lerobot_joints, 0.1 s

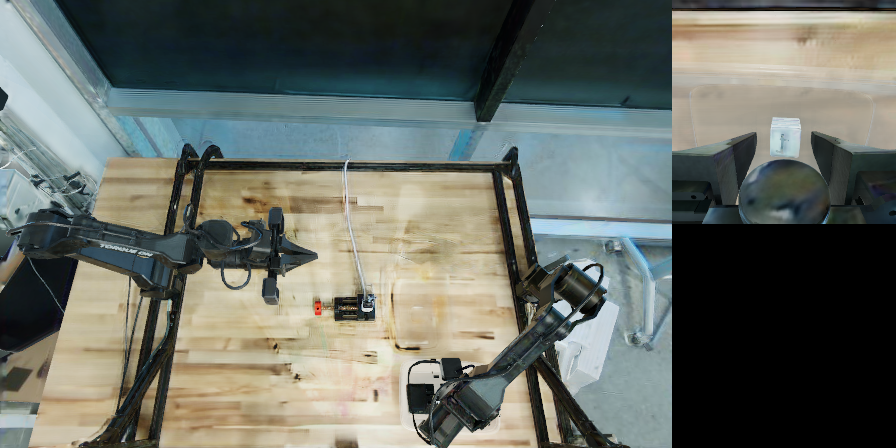R joints 46 114 76 -53 0 136, 245 258 21, -1 0 -100, 100 0 -1, 50. Camera 502 288 1044, -1 -42 -91, -100 -1 1
{"j1.pos": 46.2, "j2.pos": 113.8, "j3.pos": 76.0, "j4.pos": -52.7, "j5.pos": -0.1, "j6.pos": 136.0, "grip.pos": 62}

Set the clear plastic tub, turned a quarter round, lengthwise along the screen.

{"j1.pos": 46.3, "j2.pos": 113.6, "j3.pos": 76.2, "j4.pos": -53.0, "j5.pos": -0.1, "j6.pos": 136.0, "grip.pos": 63}
